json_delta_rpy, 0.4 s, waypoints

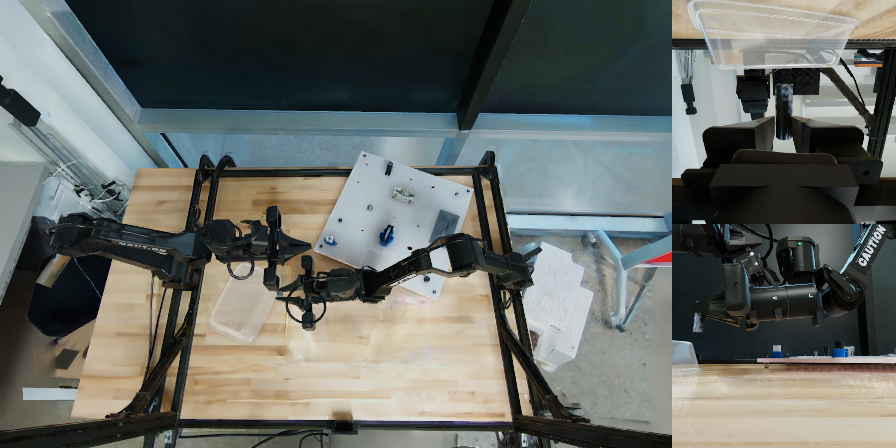R 625 55 110, 99 4 -9, -4 100 1, 16. Camera 461 279 1046, 2 -41 -91, -100 1 -2

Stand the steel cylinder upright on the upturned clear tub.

{"arm": {"position": {"x": 58.9, "y": -17.6, "z": 19.5}, "rotation": {"roll": 0.1, "pitch": 1.2, "yaw": -4.8}, "grip": 0.00}}
